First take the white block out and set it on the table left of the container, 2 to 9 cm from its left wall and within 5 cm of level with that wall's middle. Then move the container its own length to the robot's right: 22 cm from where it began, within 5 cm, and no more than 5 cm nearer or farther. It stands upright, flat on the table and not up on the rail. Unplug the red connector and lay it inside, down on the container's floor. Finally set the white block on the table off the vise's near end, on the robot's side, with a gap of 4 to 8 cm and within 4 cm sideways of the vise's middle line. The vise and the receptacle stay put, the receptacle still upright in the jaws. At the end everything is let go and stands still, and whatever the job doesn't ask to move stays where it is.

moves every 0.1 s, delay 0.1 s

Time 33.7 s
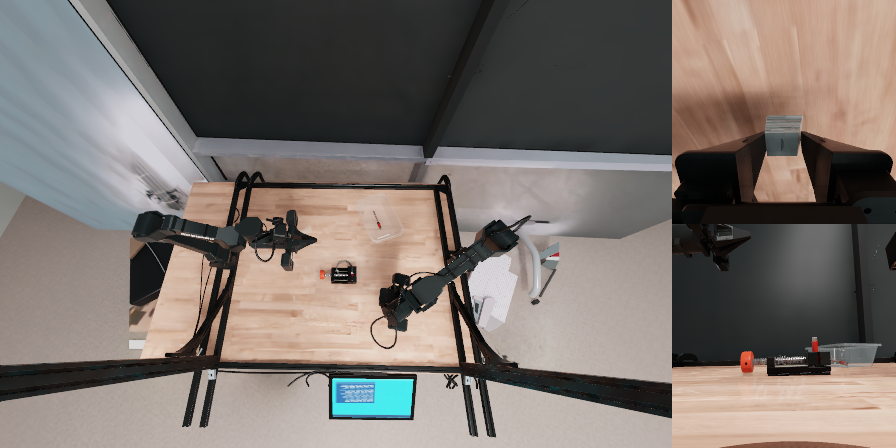C565 R547754289475597504482500402029

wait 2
R496500509501499500490
R492500518501497501490
R489500524501496501490
R490500525501495500490
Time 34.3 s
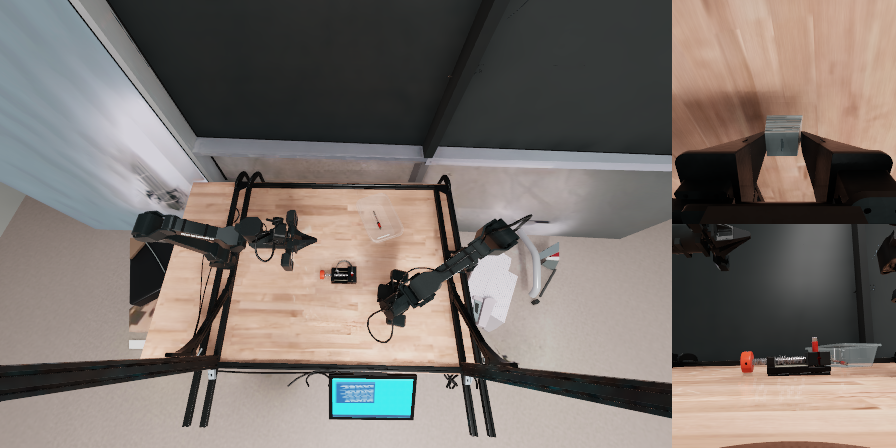C565 R544754294474597504485500401029

R490500525501495500490
R490500524500496500490
R489499524500496501490
R489499525501496501490
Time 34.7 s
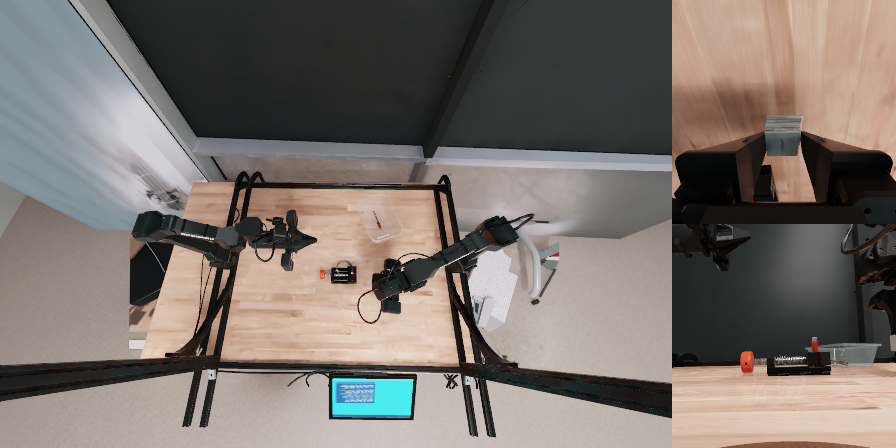C565 R541754304475597502490500400029

R489500525501496501490
R489501524500496500490
R494502515
R495506511500498500490
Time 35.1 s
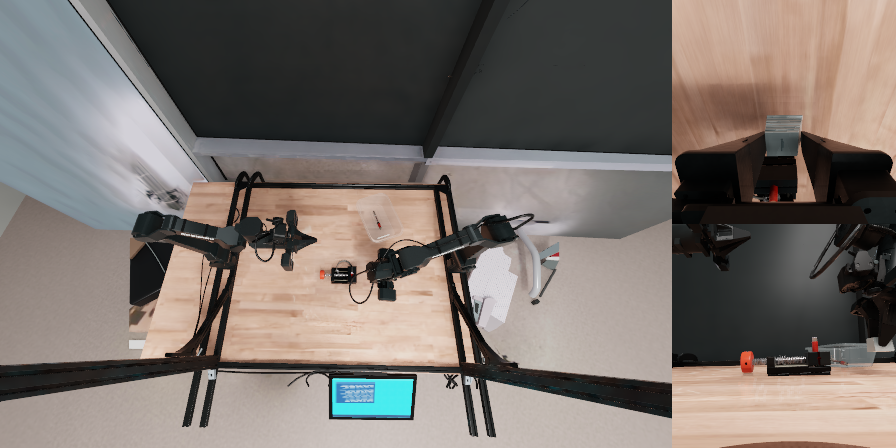C565 R537754313474597501496500400029

R495509510501498501490
R495510512501498500490
R497506507
R498506502
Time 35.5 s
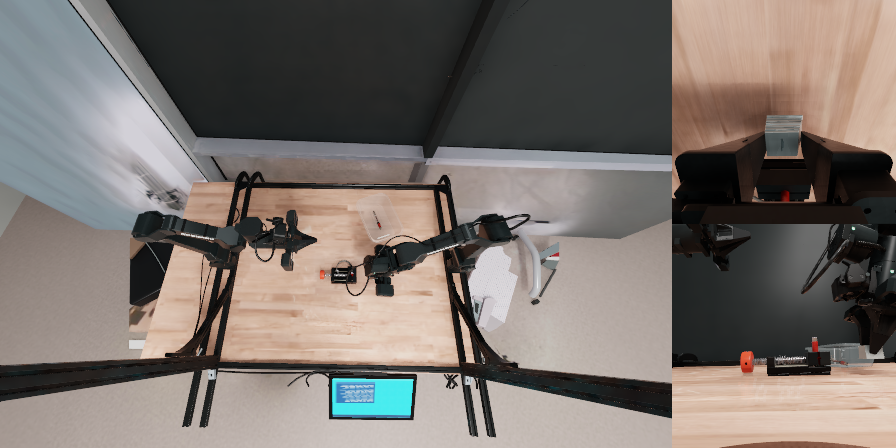C565 R536758317474597502498501400029

R499507500
R499509501
R499507501
R499506501
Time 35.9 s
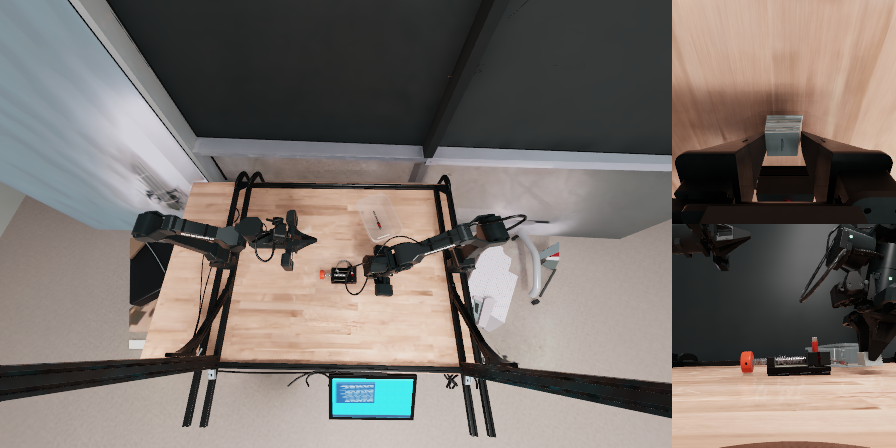C565 R535760317474597501498501400029

R500506501
R500507501
R500505500
R499502500500499500520
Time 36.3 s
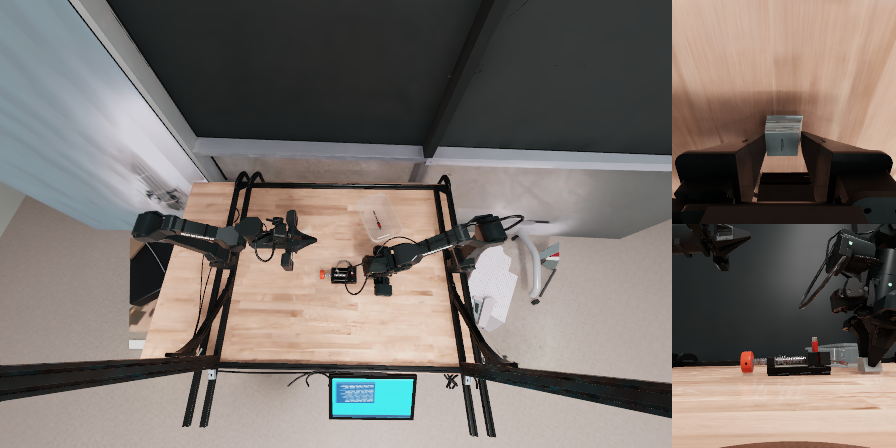C565 R535763317474597501498501400029

R500501500500499500520
R500501500500500500518
hold
hold
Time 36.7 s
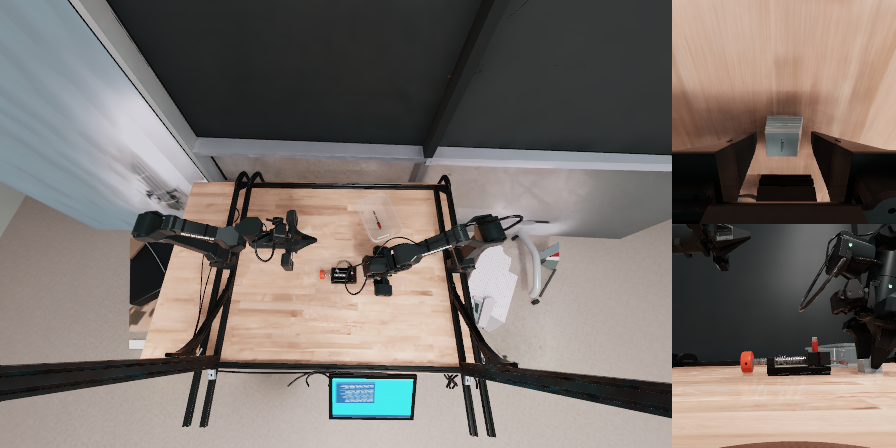C565 R535763317474597501499501400048

hold
R500487500
R501473500
R508460506500500503500
R517456513500500505500
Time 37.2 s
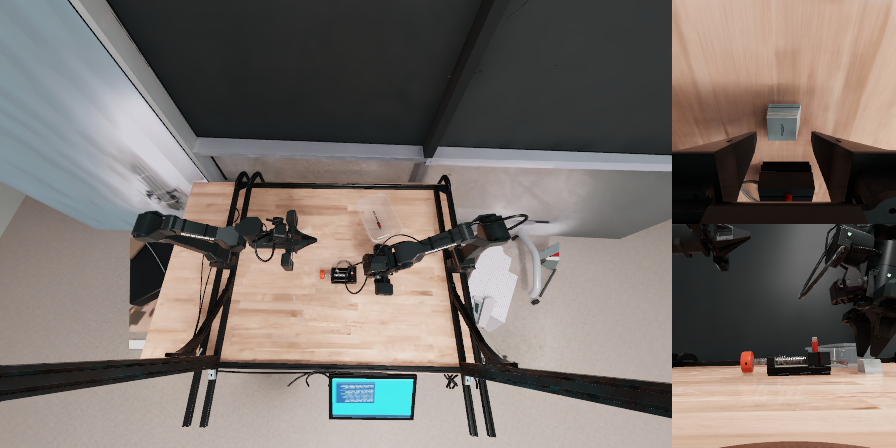C565 R536754318473596501498501400048

R523457518500500507500
R526460519500500508500
R523468516500500507500
R519473513500500506500
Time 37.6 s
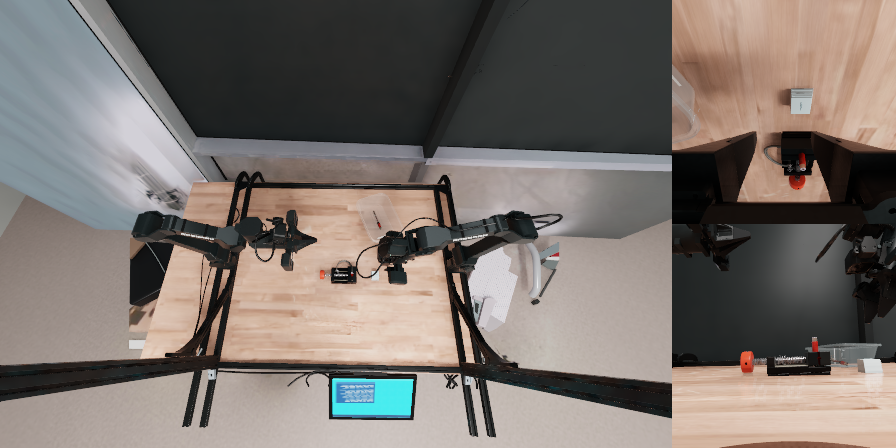C565 R545738325463593501498500400048

R510486507501500503500
R503496503
hold
hold
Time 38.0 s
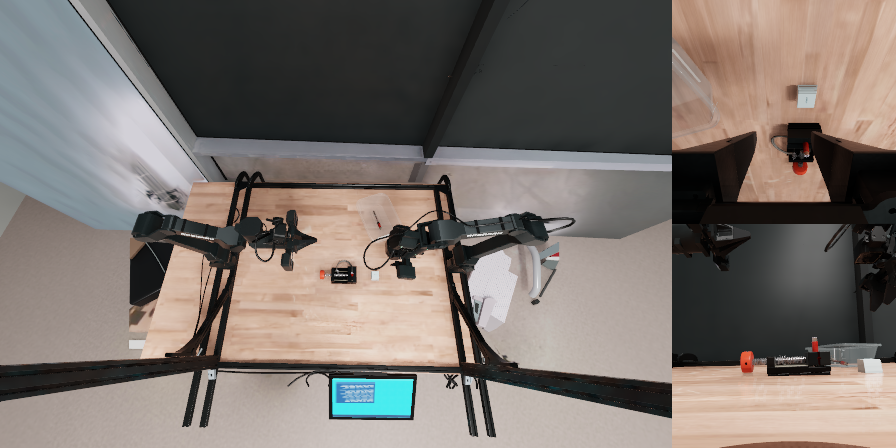C565 R547734326461592501499501400048

hold
hold
hold
hold
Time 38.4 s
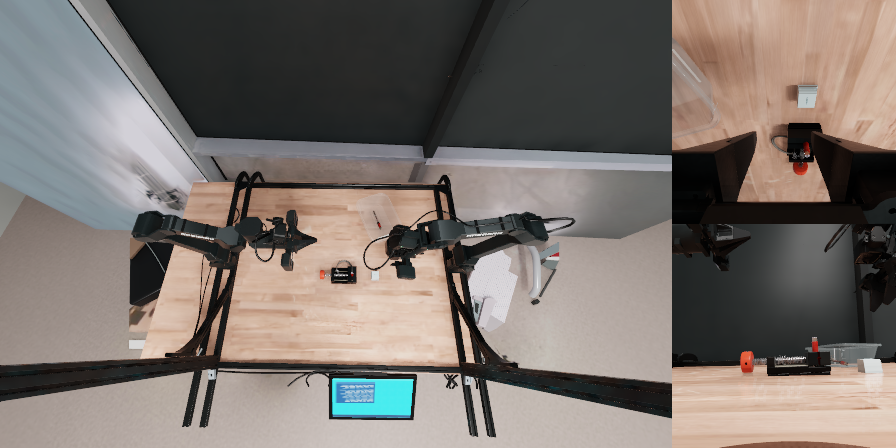C565 R547734326461592501499501400048

hold
hold
hold
hold
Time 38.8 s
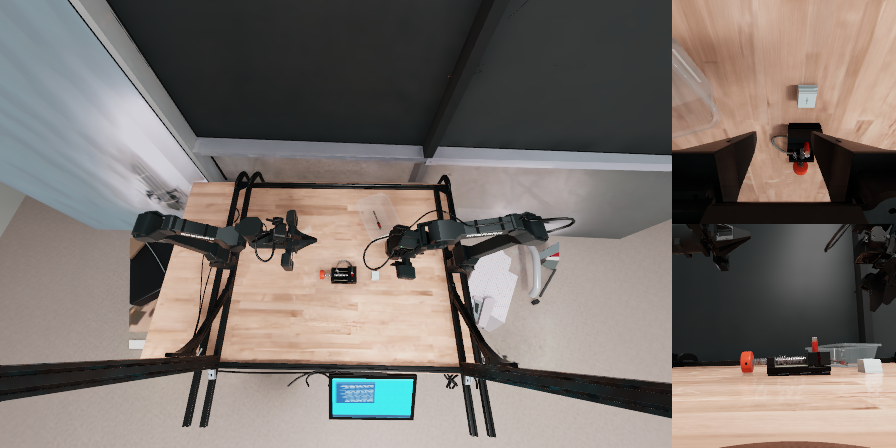C565 R547734326461592501499501400048

hold
hold
hold
hold
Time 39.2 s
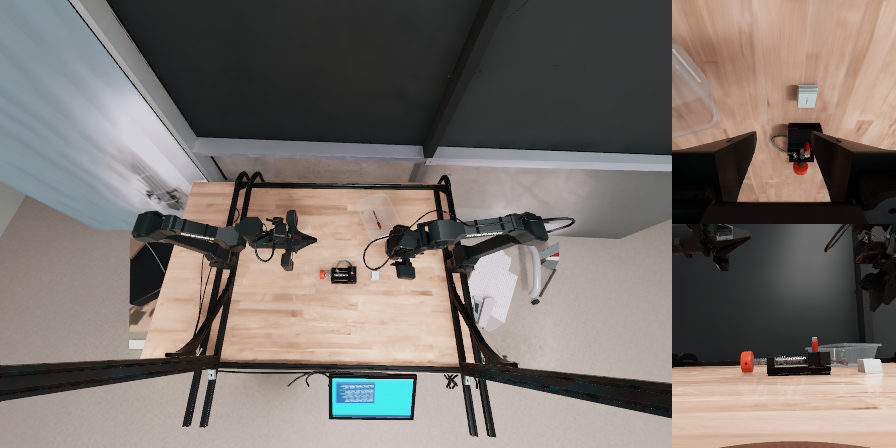C565 R547734326461592501499501400048

done
